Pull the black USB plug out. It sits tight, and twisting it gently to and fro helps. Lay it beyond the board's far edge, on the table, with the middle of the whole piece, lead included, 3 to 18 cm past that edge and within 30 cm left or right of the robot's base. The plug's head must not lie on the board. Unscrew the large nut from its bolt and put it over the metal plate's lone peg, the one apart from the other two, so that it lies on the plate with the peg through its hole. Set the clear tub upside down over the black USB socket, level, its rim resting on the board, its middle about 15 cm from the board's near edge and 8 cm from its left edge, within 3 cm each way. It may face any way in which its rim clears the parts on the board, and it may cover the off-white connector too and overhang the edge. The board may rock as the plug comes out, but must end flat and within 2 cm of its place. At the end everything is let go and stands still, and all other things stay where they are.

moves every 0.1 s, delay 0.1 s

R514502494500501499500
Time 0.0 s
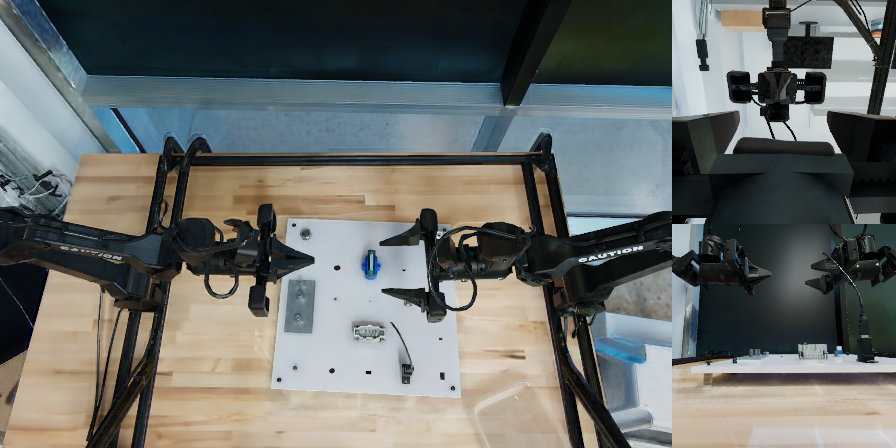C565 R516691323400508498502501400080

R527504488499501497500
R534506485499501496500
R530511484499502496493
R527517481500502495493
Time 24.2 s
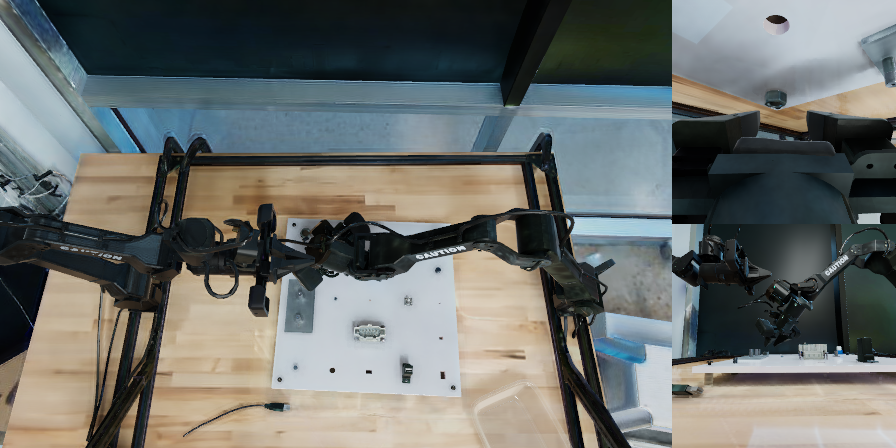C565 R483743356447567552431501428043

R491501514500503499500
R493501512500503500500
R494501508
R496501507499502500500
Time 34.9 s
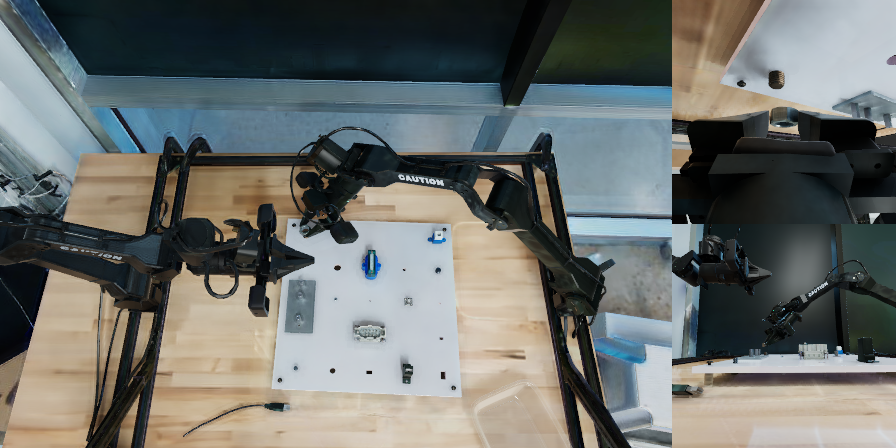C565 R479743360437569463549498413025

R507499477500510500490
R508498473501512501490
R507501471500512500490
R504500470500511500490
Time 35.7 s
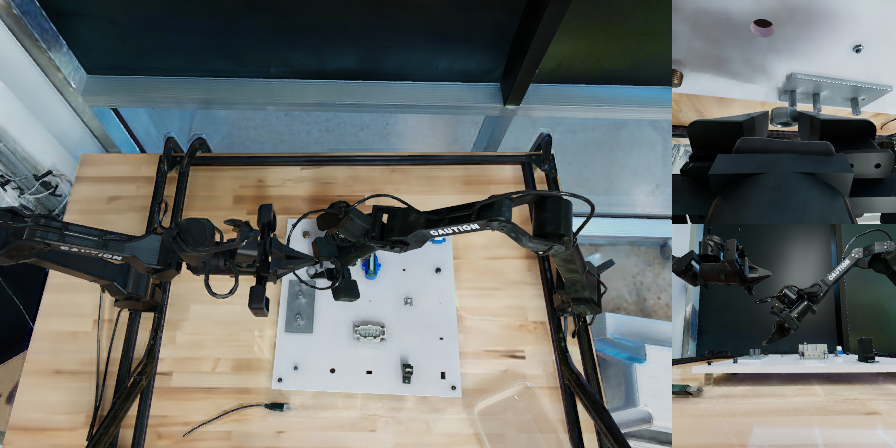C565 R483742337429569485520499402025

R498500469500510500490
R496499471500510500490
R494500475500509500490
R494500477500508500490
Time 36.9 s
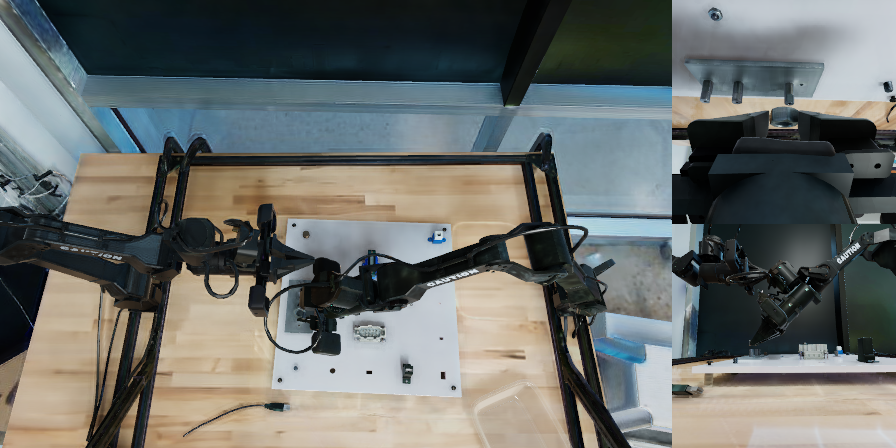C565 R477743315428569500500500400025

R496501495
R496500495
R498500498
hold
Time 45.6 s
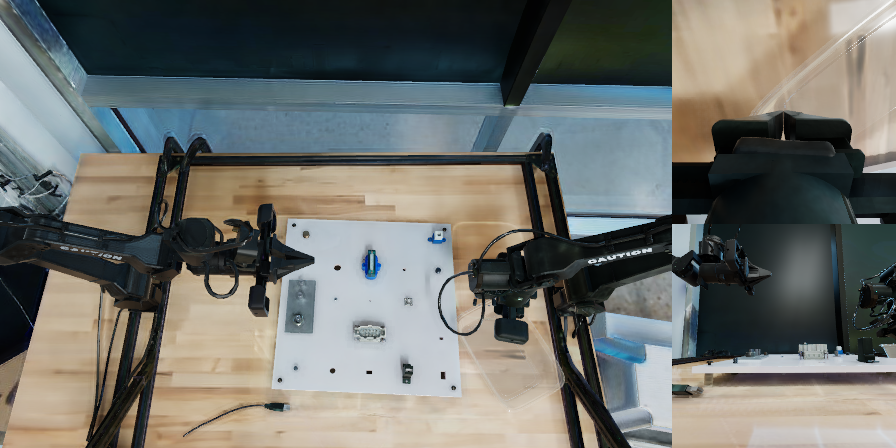C565 R584752318497599486480485403000

R500471503484500504535
R501480511482500505535
R501489513486500504540
R502494510491499502540
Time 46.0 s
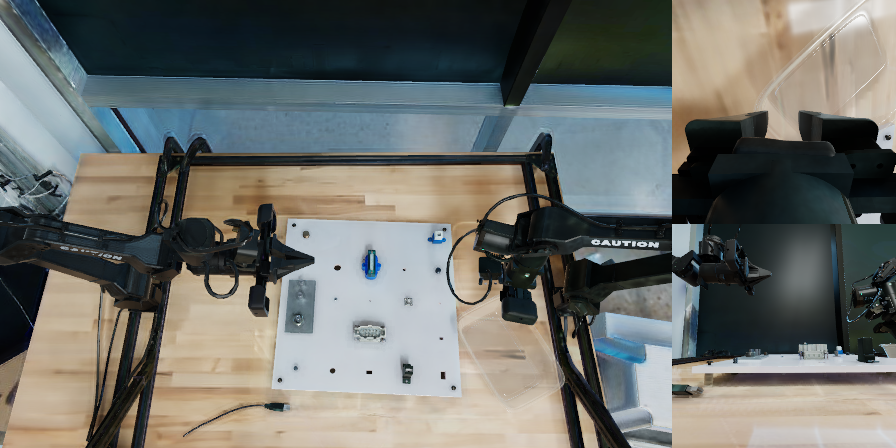C565 R584743320493593465481464409033

R501497507493500501540
R501498506495500501525
R500498505495500502509
R501498505495500501500
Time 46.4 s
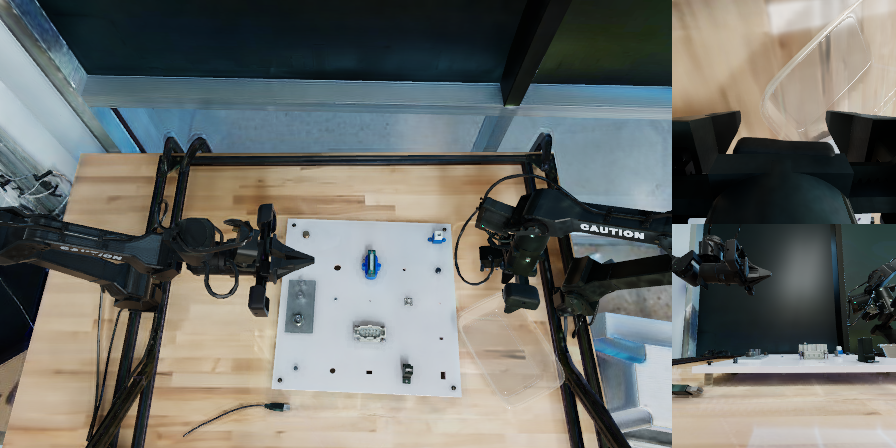C565 R585742323492590456482456412078

R501497506495500501500
R500498504497499501500
R500499502
hold
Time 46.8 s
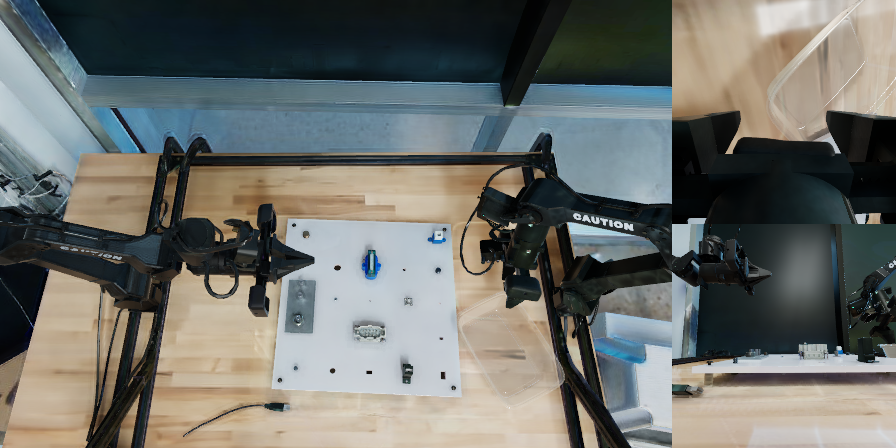C565 R585741325491587452483451415078

hold
hold
R497508497500501501495
R496514495500502501495
R497515494
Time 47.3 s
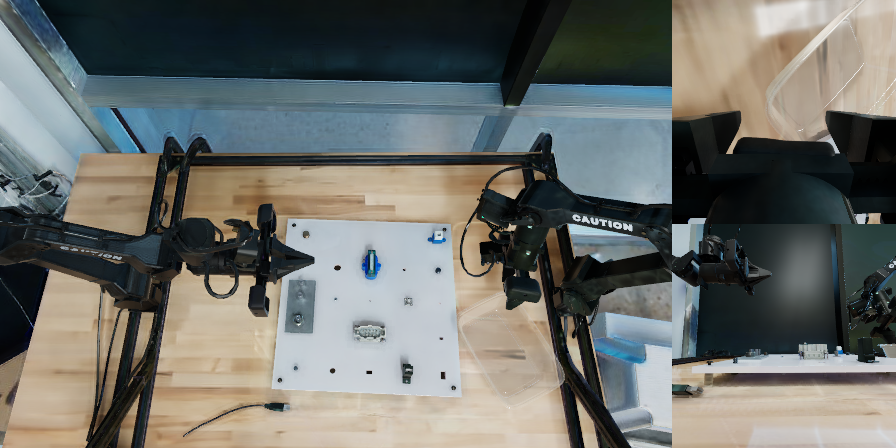C565 R585743324491587451482450415076

R498508496
R499507496500500499493
R498507497500500500493
R499508497
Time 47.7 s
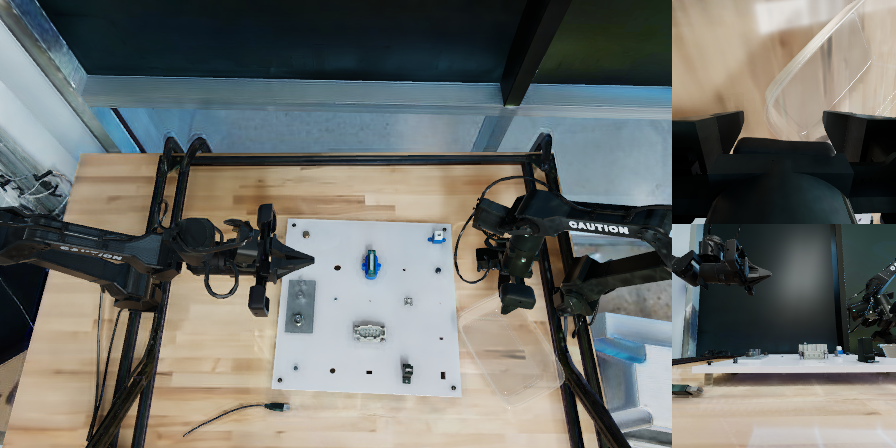C565 R584747322490587452482451415070

R499507497
R499506497
R499505498500501500500
R499506498
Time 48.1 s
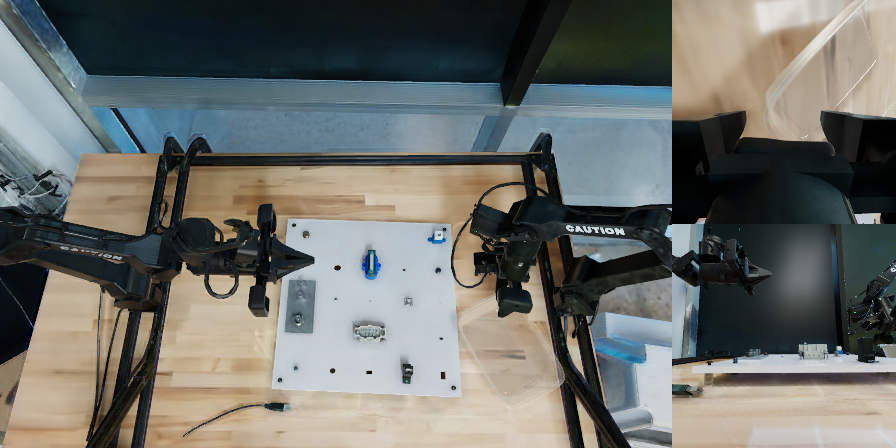C565 R583749321490587452482451415068

R499505498
R499502499500500499460
R500501500500501500460
R500500500500500500460
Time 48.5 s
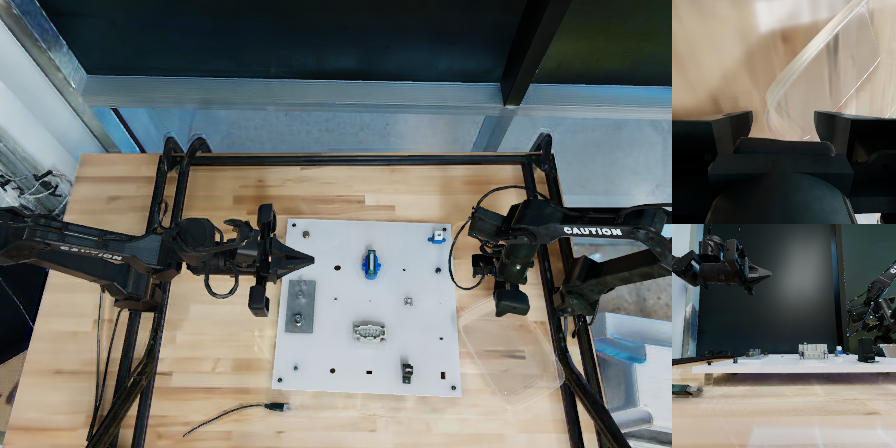C565 R582751321489587452481451415046

R500500500500500500464
R500500500500500500476
R501501500500500500490
R500500500500500500491
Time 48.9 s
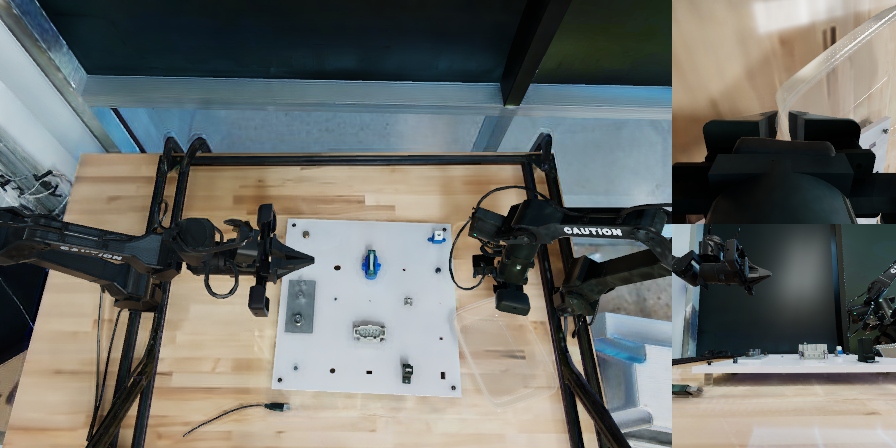C565 R583751321490587451481450416009

R500500500500500500491
hold
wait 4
R502493500
R503486500
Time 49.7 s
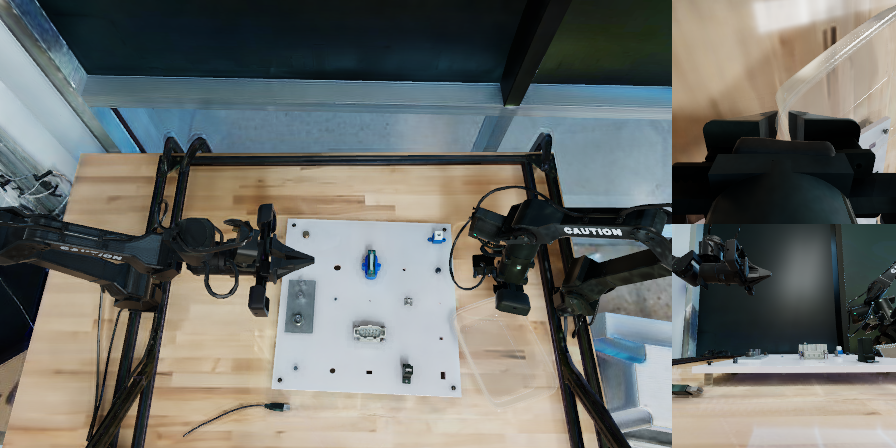C565 R583750321489587451481450415009

R502475500
R501468500
R488470509505498506492
R476476517510496512492
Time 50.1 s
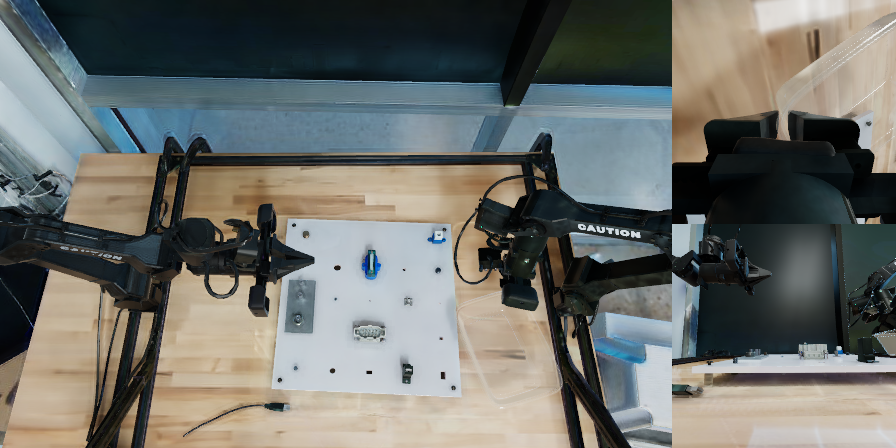C565 R583741321489587452481451415008

R469478521513496515492
R470477521513496515492
R471476521513496515492
R471475520513495515492
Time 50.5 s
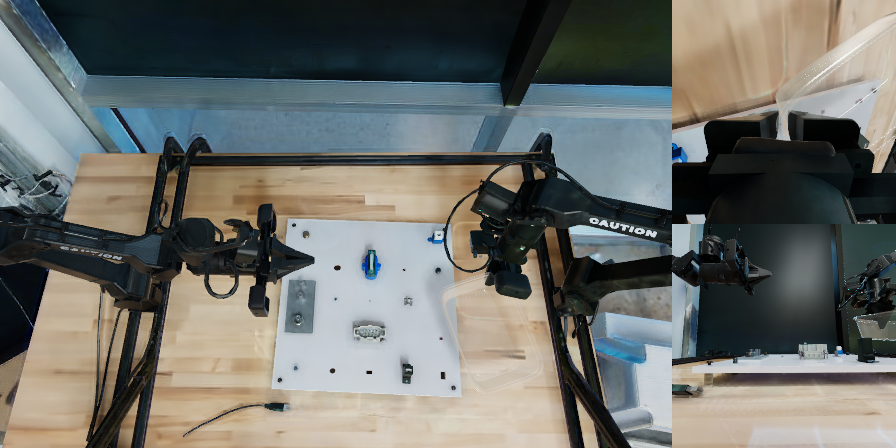C565 R572732329474591467494464407008

R472474519514495514492
R473473518514496514492
R473473518515496514492
R472473517515496513492
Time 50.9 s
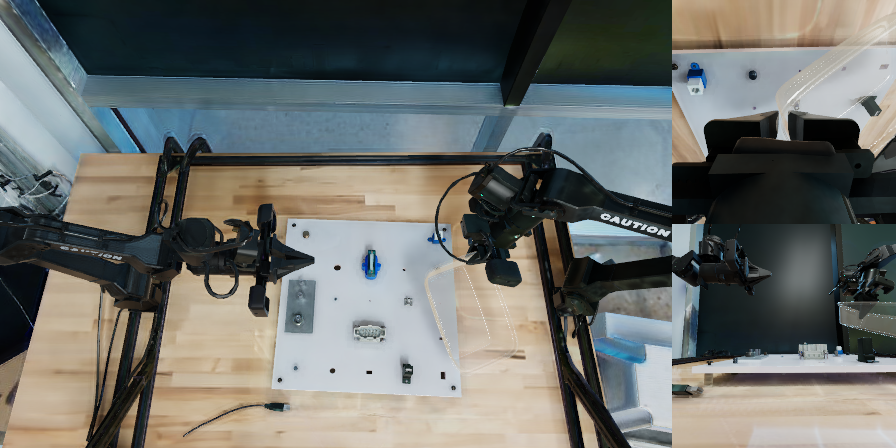C565 R561721337458589482505482402008

R473473517515496513492
R473473516515497513492
R473475515515497513492
R473475514516497512492
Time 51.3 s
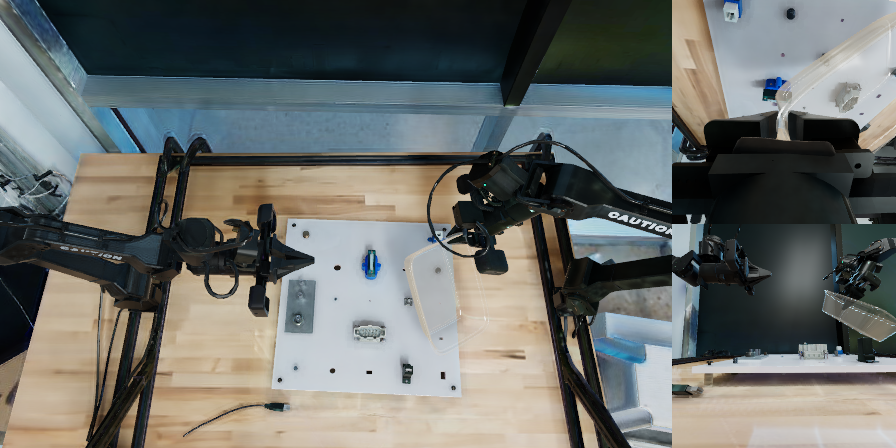C565 R550711344443582498511505401008

R472476514516497512492
R472477513516498512492
R472479511516498512492
R471480509516498512492
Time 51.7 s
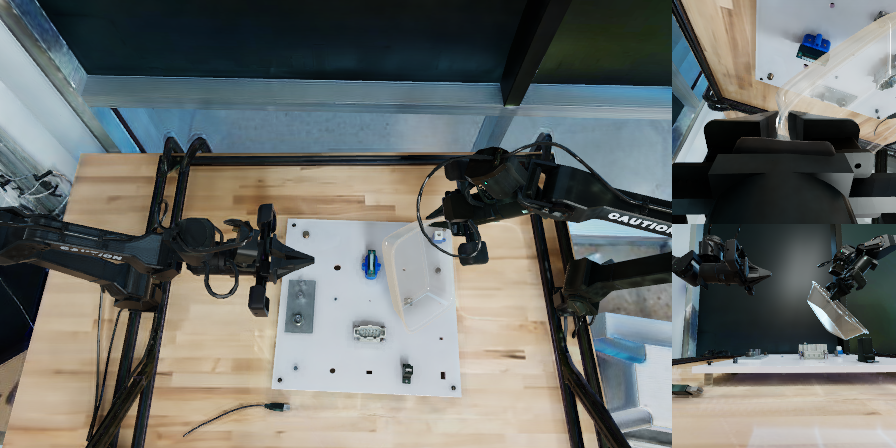C565 R538702349430570512512528405008

R471484507517499511492
R471487505517499511492
R472490501517499511492
R473493500517499510492
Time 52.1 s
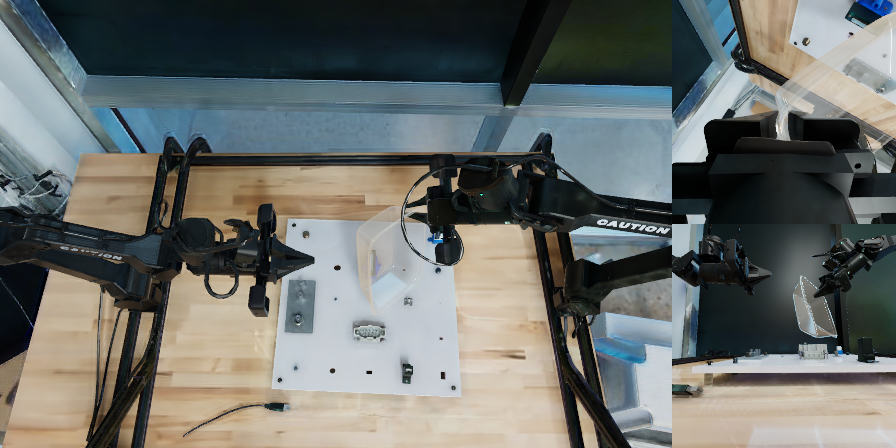C565 R527695352420554525507551414008

R476497493517499510492
R478501490518500510492
R482505483518500509492
R486508480518499508492
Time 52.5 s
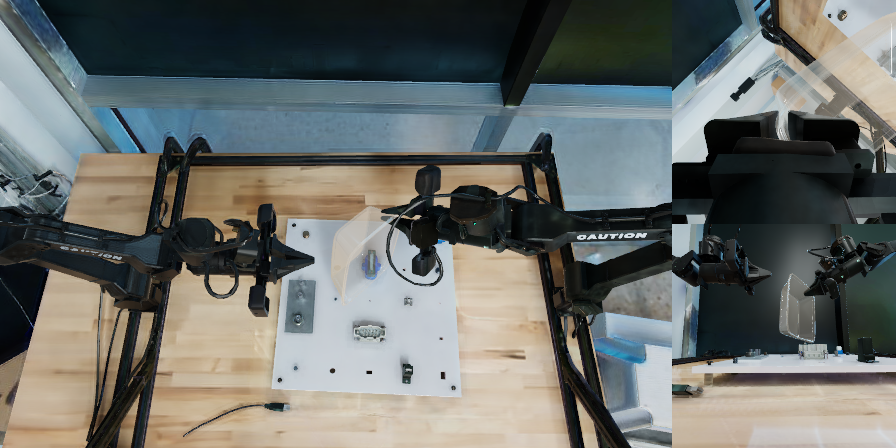C565 R517694348413534535499571429008

R491510473518498507492
R495512468519498506492
R500512463519497504491
R503510463518497502491
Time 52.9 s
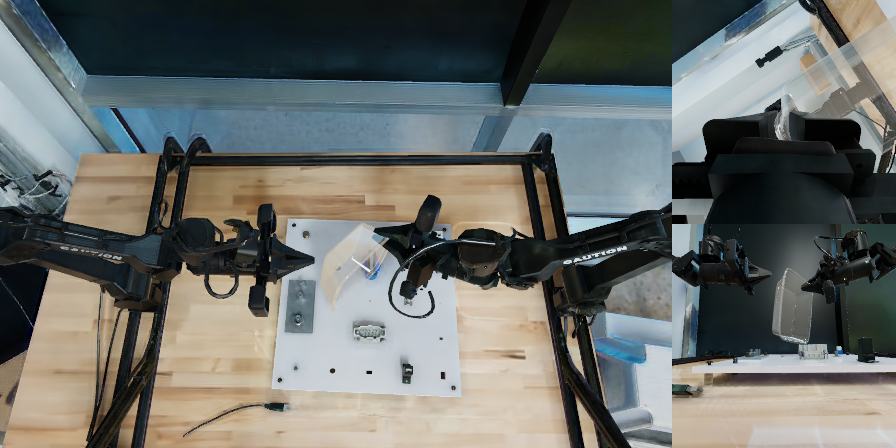C565 R514693337409510540488586450009

R502510475512497500491
R502508474511497499491
R502507470514497499491
R501509469513497497491
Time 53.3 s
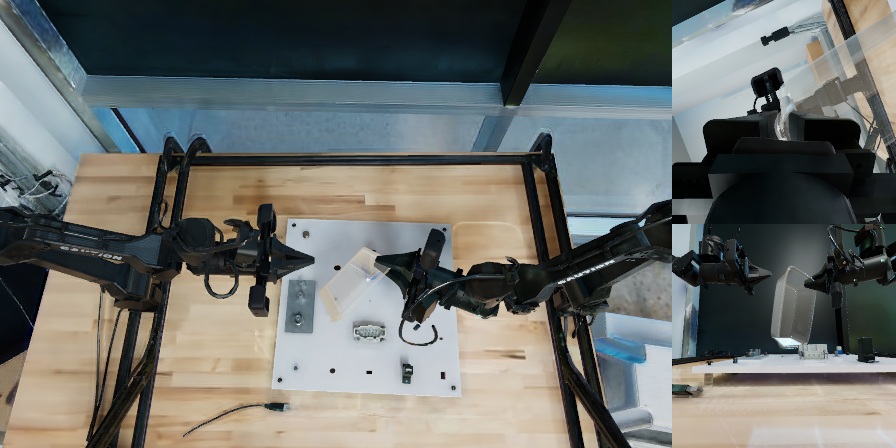C565 R514697325407504536491594466009

R501497471512499500491
R500500467512499498491
R500501467513498498491
R500500481508499499491
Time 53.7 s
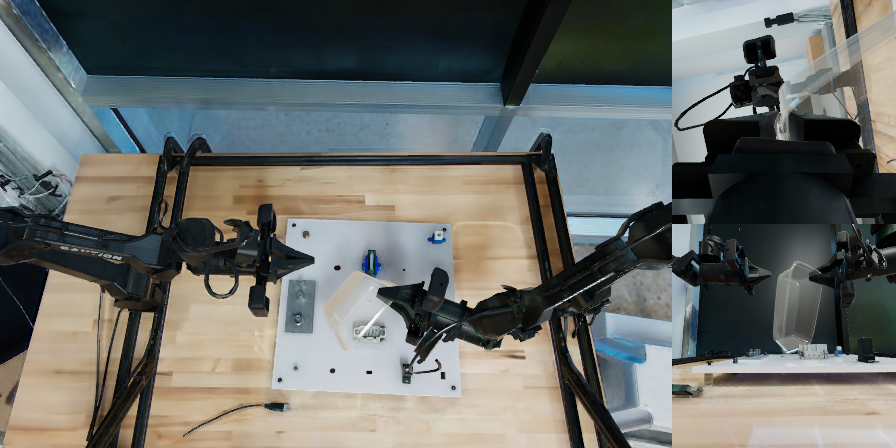C565 R515698312406499534493598484009

R500504485506500498491
R499505484506500497491
R500506483506500497491
R500504488505500498491
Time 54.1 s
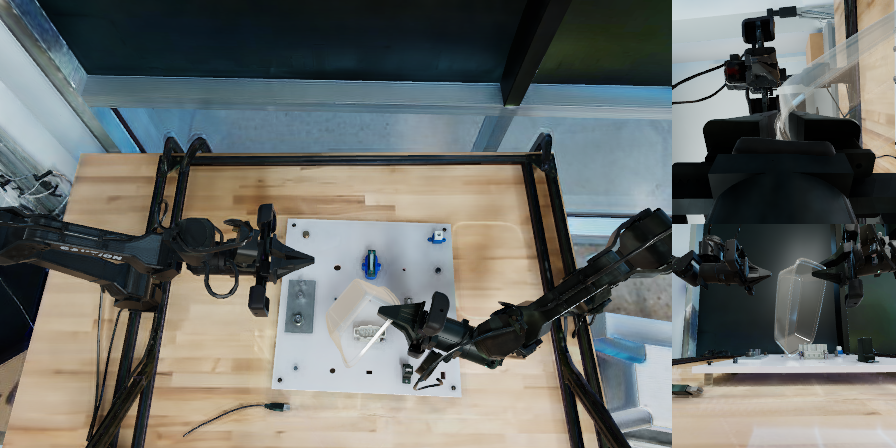C565 R515699305406499534496600493009

R500503491503500499491
R499503492503500498492
R500504493503500498492
R500503493
